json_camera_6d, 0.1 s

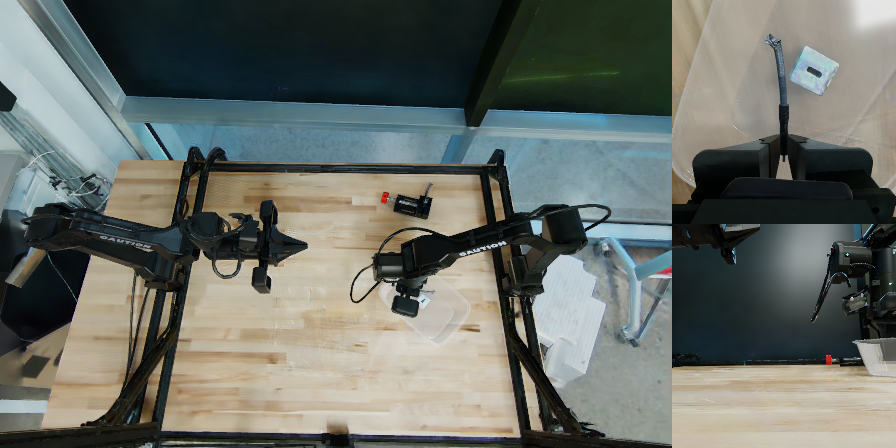R 184 163 1032, -3 41 91, -28 87 -40, 5. Camera 1041, 0 -43 -91
{"arm": {"position": [0.184, 0.163, 1.032], "rotation": [0.961, 0.263, -0.087, -0.275, 0.873, -0.402], "gripper": 0.005}}

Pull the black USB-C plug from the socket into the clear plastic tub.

{"arm": {"position": [0.185, 0.166, 1.039], "rotation": [0.960, 0.264, -0.090, -0.277, 0.867, -0.414], "gripper": 0.000}}
